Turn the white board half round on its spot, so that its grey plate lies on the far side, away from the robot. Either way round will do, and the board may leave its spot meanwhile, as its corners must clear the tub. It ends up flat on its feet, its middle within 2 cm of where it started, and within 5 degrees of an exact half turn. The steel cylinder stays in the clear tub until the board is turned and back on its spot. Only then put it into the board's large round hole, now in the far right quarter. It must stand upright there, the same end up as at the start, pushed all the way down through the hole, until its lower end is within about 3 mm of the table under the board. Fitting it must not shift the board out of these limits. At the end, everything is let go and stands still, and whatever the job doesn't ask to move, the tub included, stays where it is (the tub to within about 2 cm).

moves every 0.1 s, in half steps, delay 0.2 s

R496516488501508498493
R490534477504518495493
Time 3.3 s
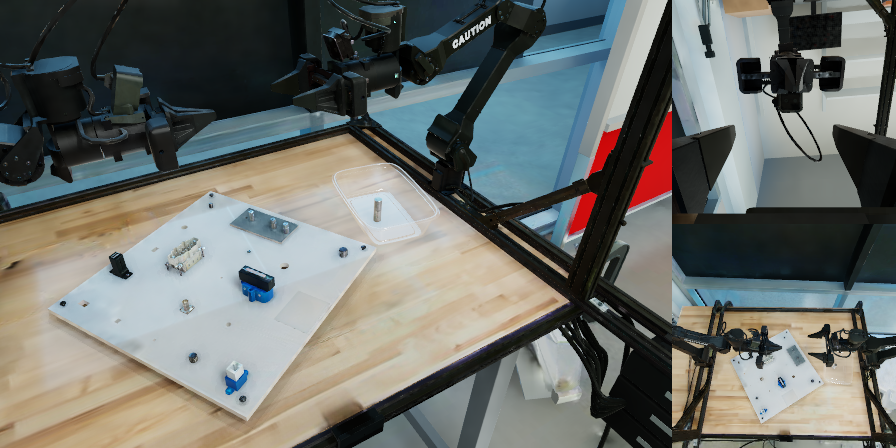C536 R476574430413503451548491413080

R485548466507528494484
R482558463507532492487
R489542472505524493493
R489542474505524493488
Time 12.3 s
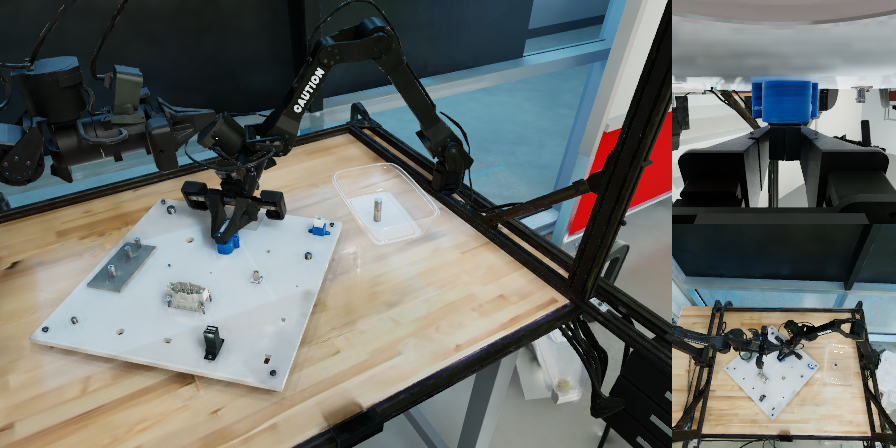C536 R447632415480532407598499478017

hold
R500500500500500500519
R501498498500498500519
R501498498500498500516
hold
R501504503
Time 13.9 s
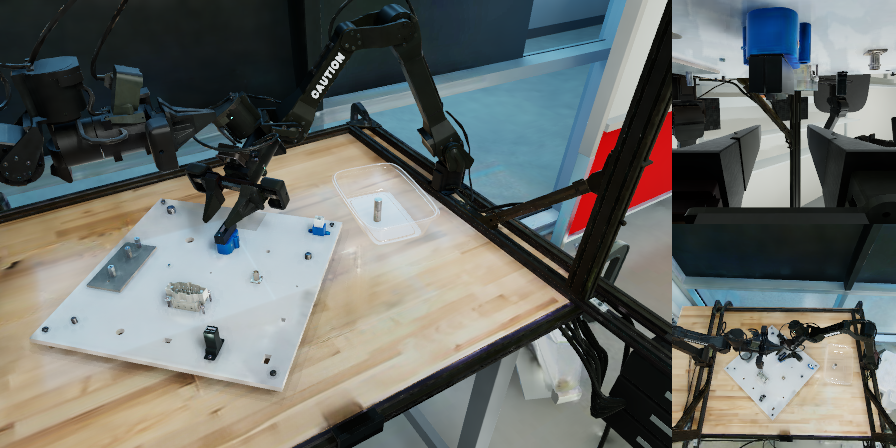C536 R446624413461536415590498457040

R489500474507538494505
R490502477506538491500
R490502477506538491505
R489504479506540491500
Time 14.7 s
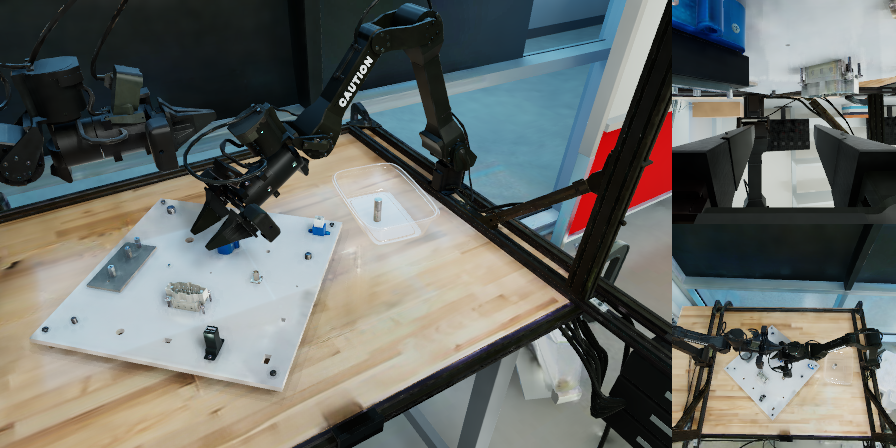C536 R442624402428547449557497418048

R489510479504538491500
R492510477502538490500
R492510477502538490500
R492510477503538488500
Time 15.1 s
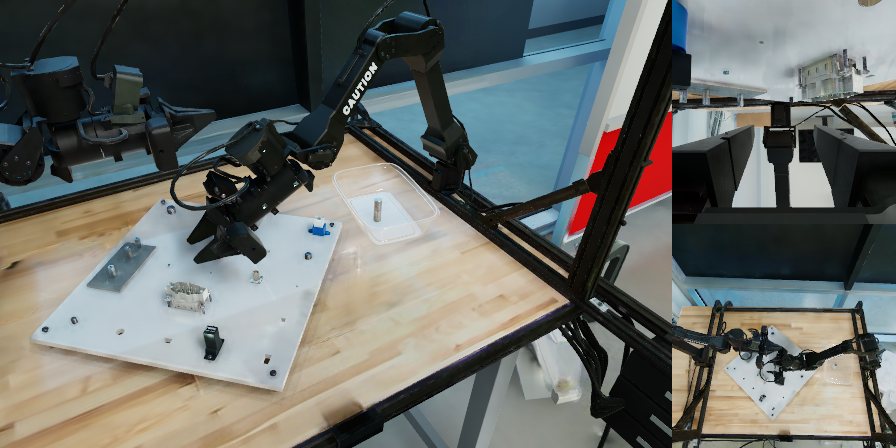C536 R440625396421553470534497406048

R491512479503540488500
R492510477502538490500
R495510490502524494500
R495508491502520494500
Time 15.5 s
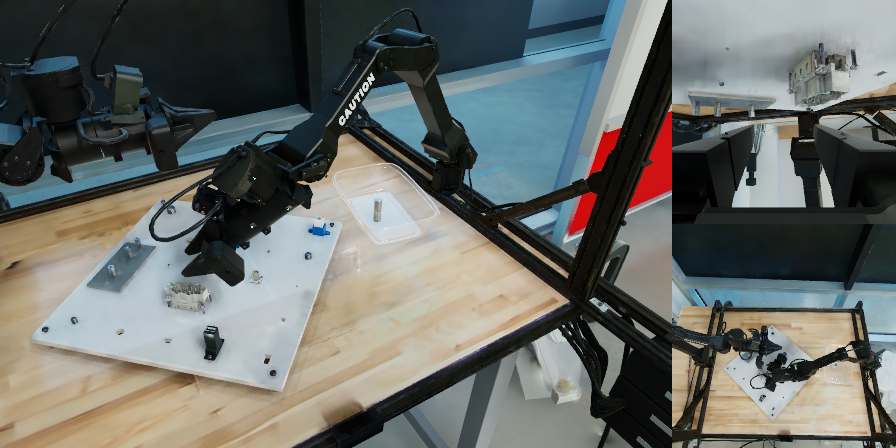C536 R438627391420559492508497400048

R493506491500522494500
R495506490500524494500
R498506493501514496500
R497504497501512496500
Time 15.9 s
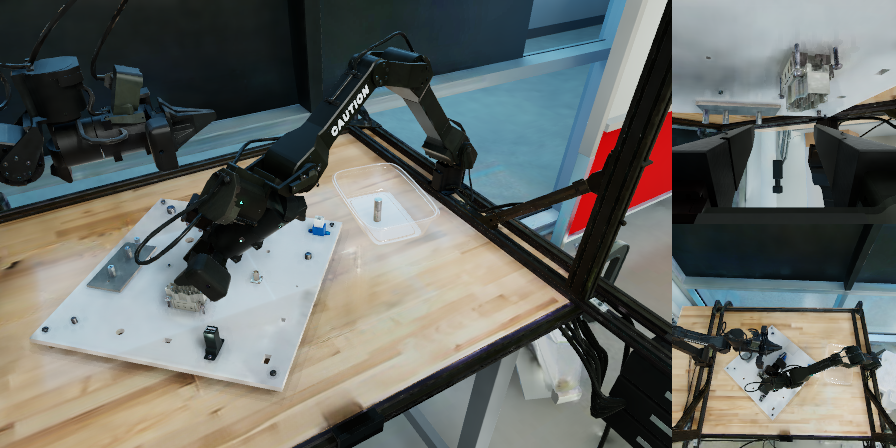C536 R438628388422562503494497400048

R496506494501514496500
R497504492500516496500
R498504493501514496500
R497504492501514496500
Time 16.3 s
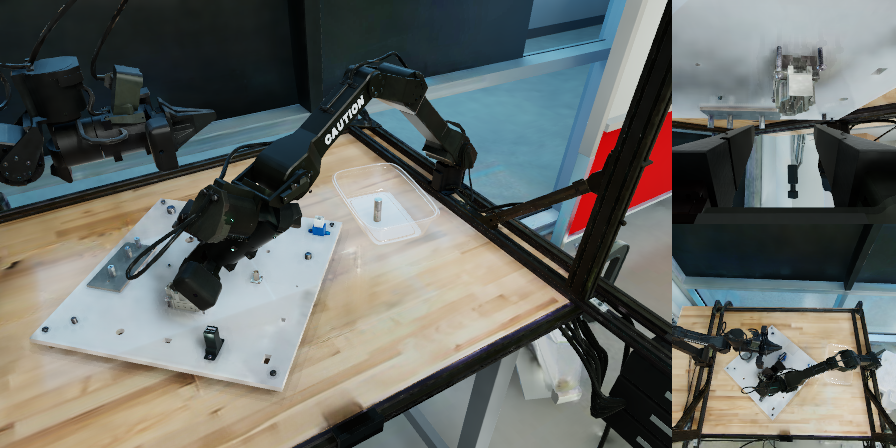C536 R437629387424564510485498401048

R498506495501510496500
hold
hold
R499504504
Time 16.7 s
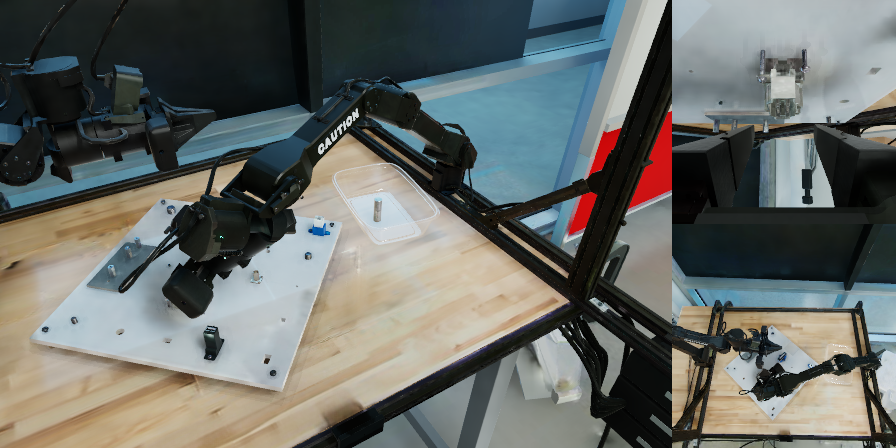C536 R437629385426565516478498402048

R499504504
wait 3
R497512503
R497524501
R491530505
R493528502
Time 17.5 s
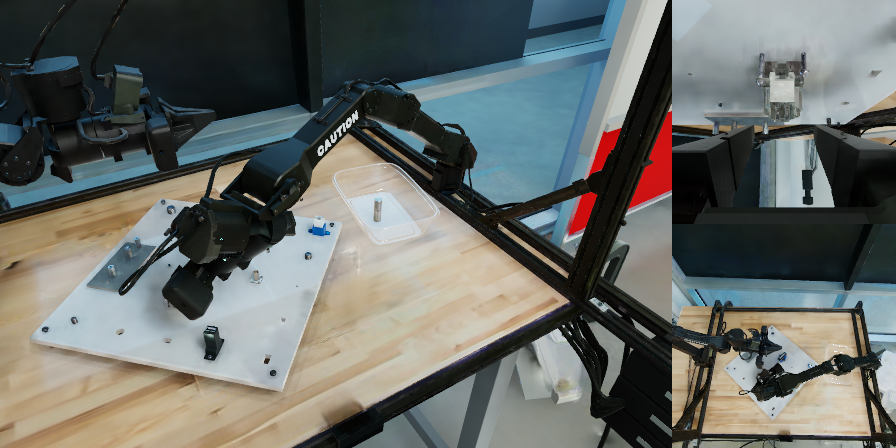C536 R436632385426565516478499402048

R495522502
R497516501
R499508502500500500460
R500504500500500500460
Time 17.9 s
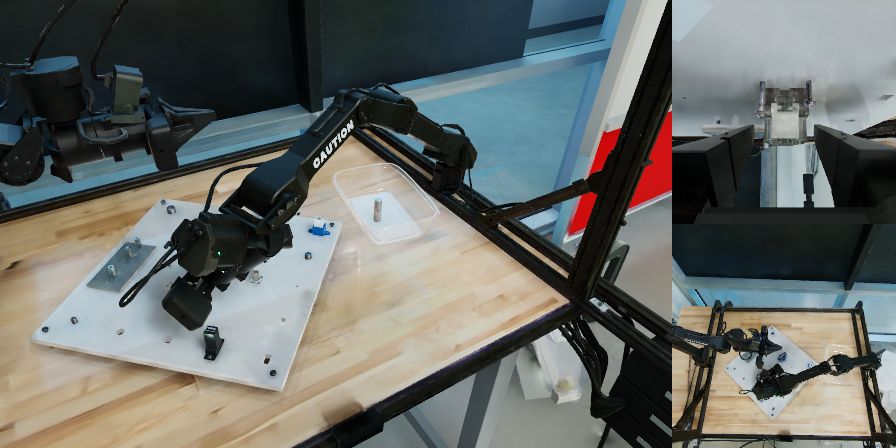C536 R435636386426565516478499402048

R499502502500500500465
R499498502500500500472
R500500500500500500472
R499498502500500500472
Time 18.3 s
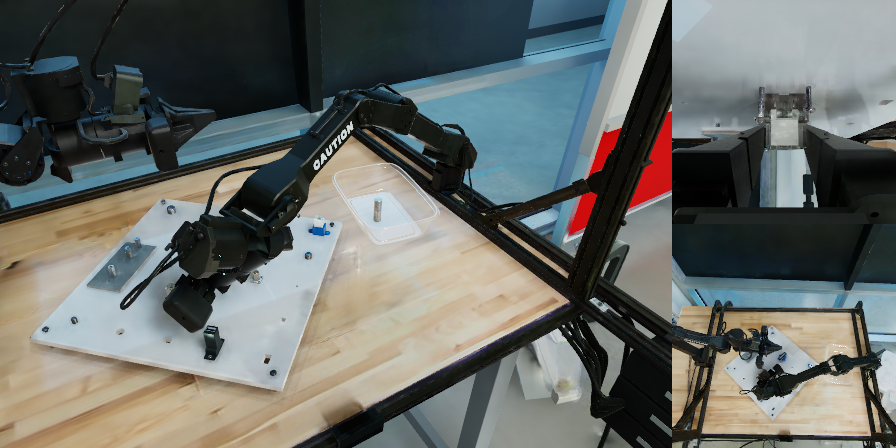C536 R435637386426565516478499402029

R496486500499500504490
R494472498495502507490
R493468497495502507490
R493462497493502506490
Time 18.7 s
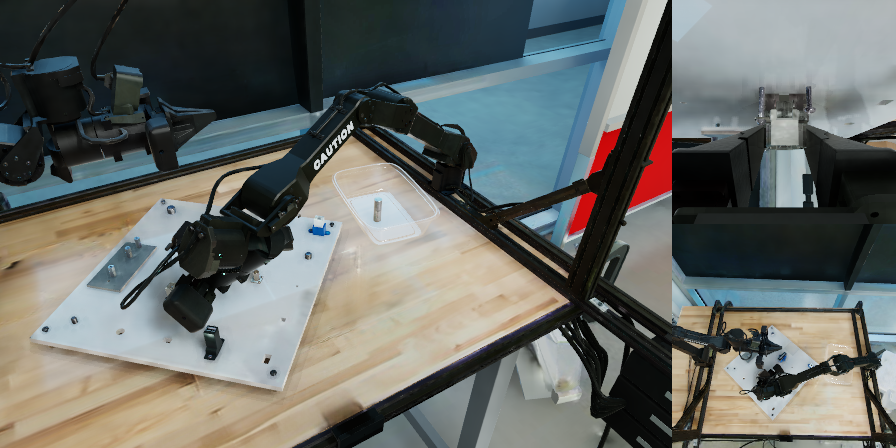C536 R435637386426565516478499402029

R498468495495494507490
R500472494495486507490
R506476490498474506490
R506476490498468506490
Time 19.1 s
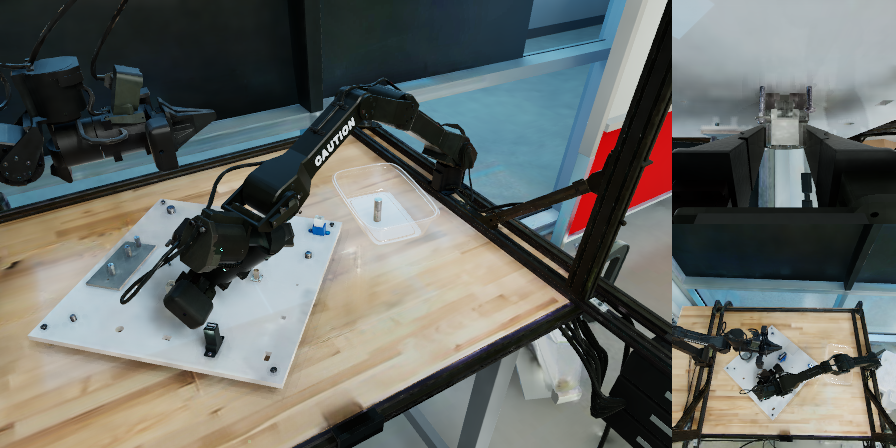C536 R436635385424564510485497401029

R508476490500466506490
R512476492498466506490
R513474494497466507490
R517476494497466507490
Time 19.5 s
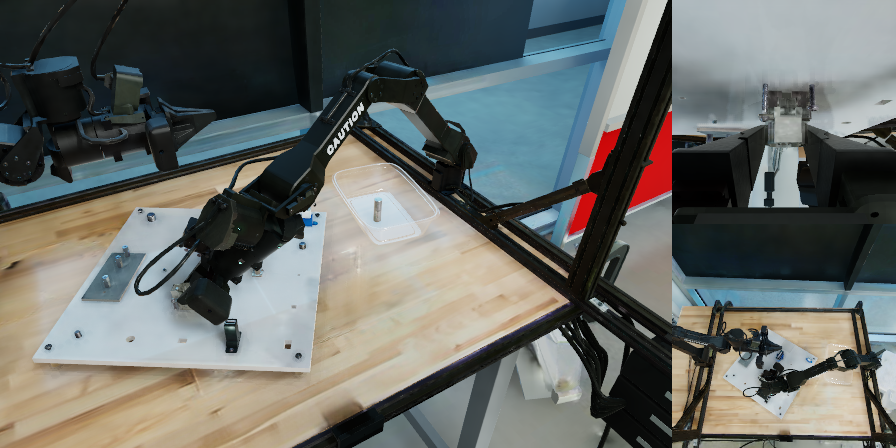C536 R440635384424564492509498400029

R520476493497466507490
R520476493498466506490
R521474495498464506490
R524474494497464507490
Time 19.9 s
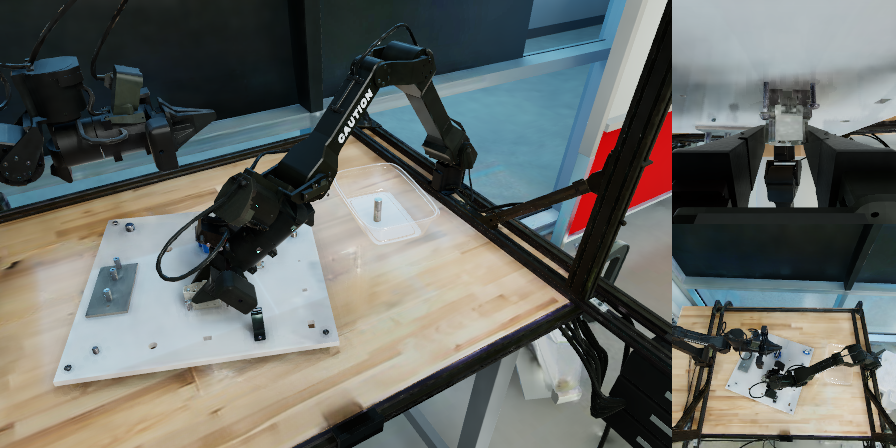C536 R444635384427564476529498404029

R523478496497464507473
R527480496500464506473
R526476499500464506473
R527476498497464507490
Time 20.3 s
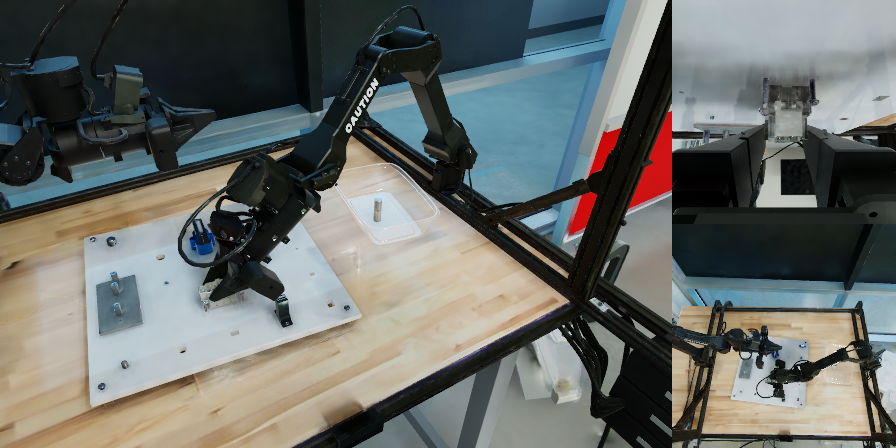C536 R450634384435564459552499415028

R526476499497464507490
R525480501498464506490
R525478503498464506490
R526482506500464506490
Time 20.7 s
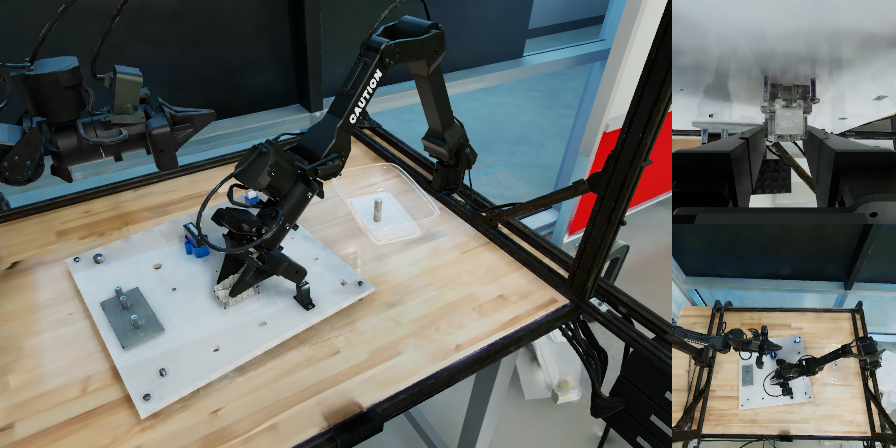C536 R456634386446564445571499430028

R526480504500464506490
R526480504498464506490
R520480504498470506490
R516484504498476506490
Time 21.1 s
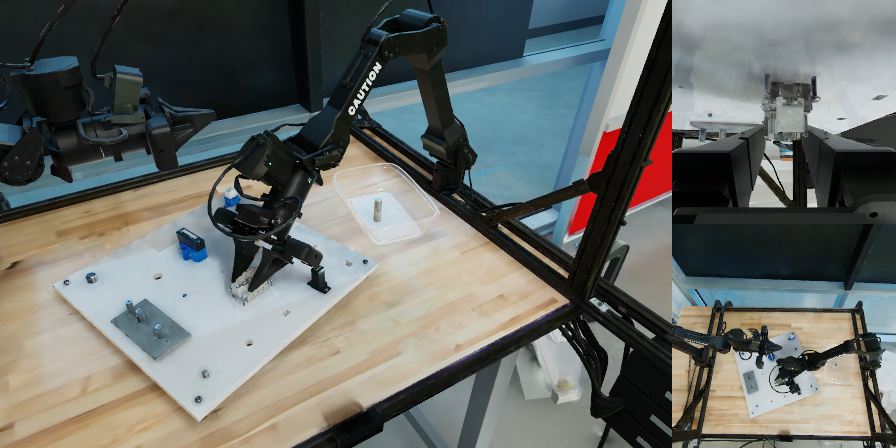C536 R463634388461564434586500449028

R506490500499488504490
R503496499
R499494497499500502490
R501496498500500500490
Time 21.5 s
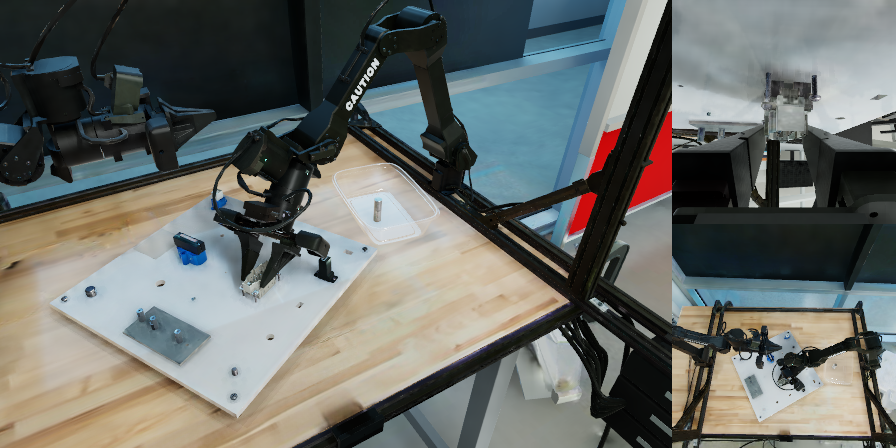C536 R465634389468564430591500458028

R501496498
R502502501501498498490
R502508501
hold
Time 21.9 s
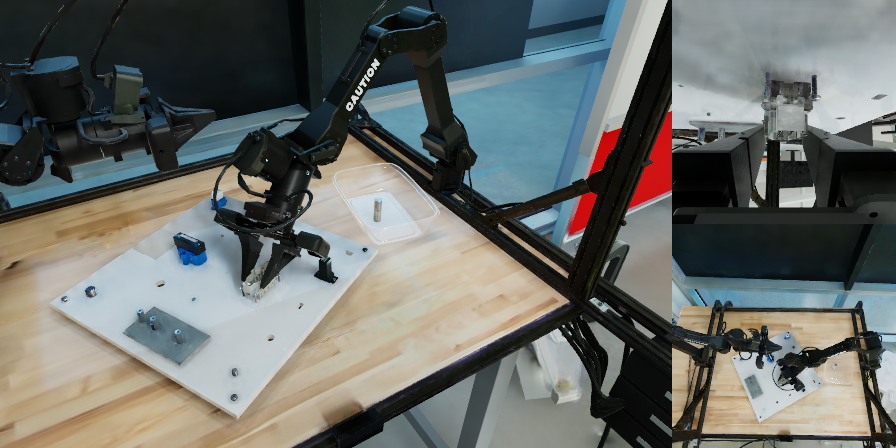C536 R465634389468564431591500458028

hold
hold
hold
hold
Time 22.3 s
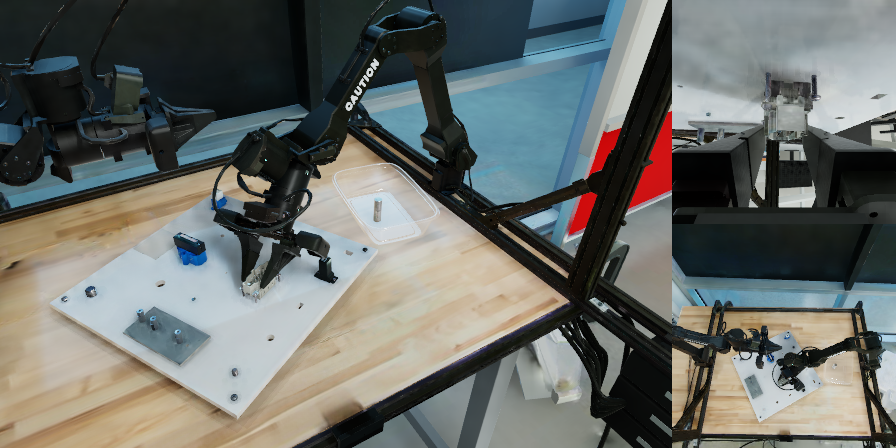C536 R465634389468564430591500458029

hold
hold
hold
R500500500500502500525
R502502501501502498525
R500500500500500500521
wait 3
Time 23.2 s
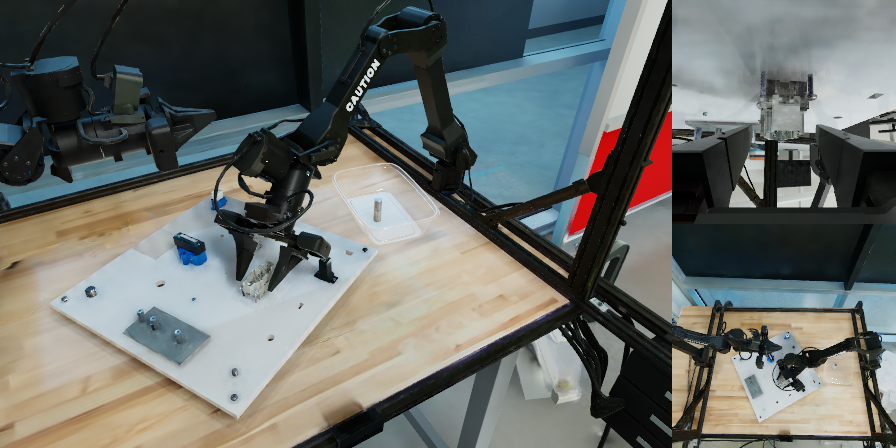C536 R465634389468564430591500458052

hold
R506476513
R512454524
R529460541501506498500
R540476550500512500500
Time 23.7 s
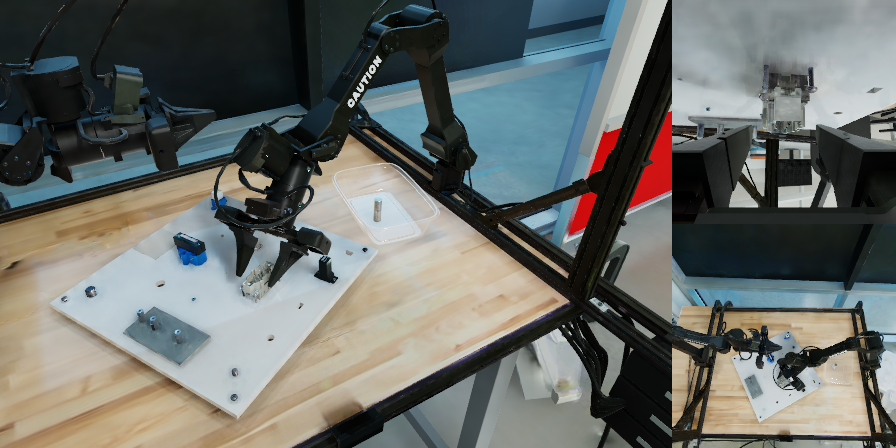C536 R466630391468564430591500458052

R546488552498512499500
R546494552498512499492
R548496553498514499492
R547498555500516500495
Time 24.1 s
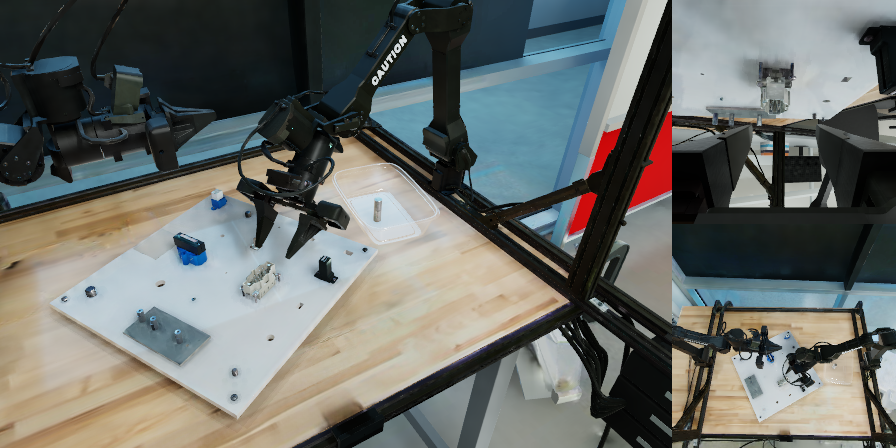C536 R474625401462563432587500451049

R549500556500516500495
R549498556498516499495
R550500554498516499500
R550500554497516501500
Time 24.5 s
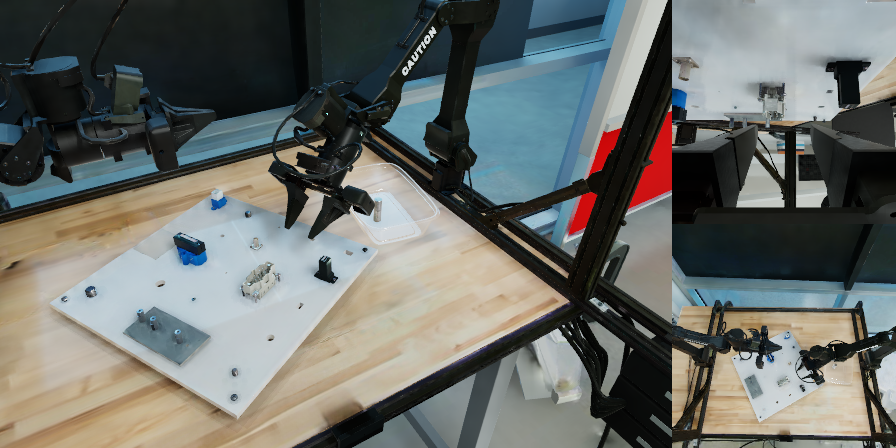C536 R484625412455563436581500442041

R549498556497516501500
R549500556500514500500
R549498556500514500500
R549500556500516500500
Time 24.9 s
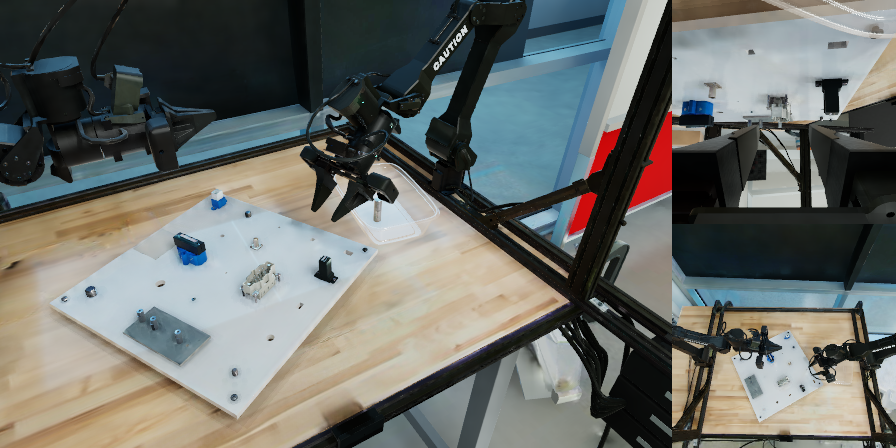C536 R494624423448561440575499434040

R549502556497516501500
R549502556497516501500
R549500556498516499500
R546500552500514500500
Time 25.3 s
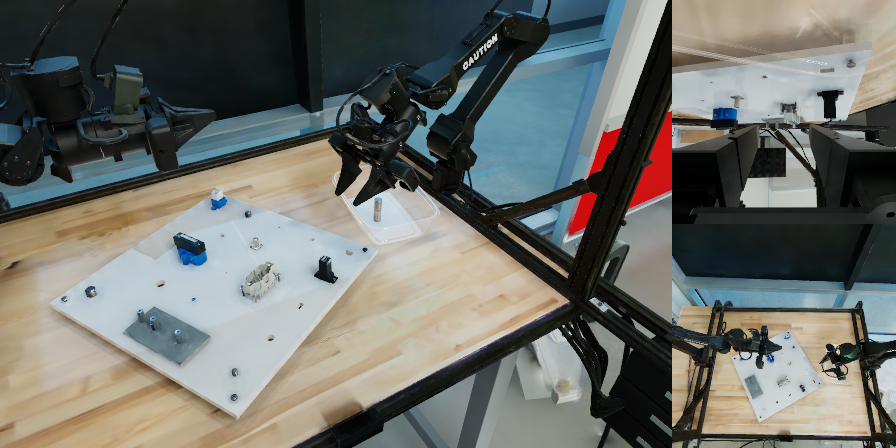C536 R504623434441560446567499426040

R530500533500510500500
R525506525500508500500
R525510525500508500500
R526516527501506498500
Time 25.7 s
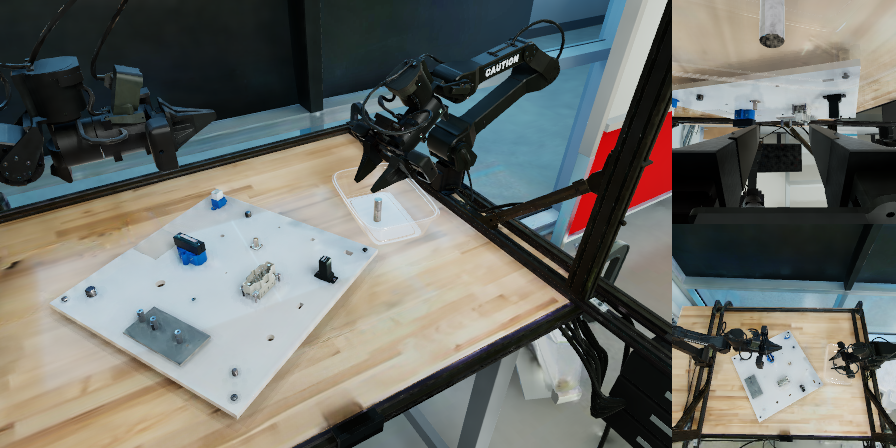C536 R511622442436559450561499421040

R519510523500504500500
R515506517498504499500
R512508513
R511506511500504500500
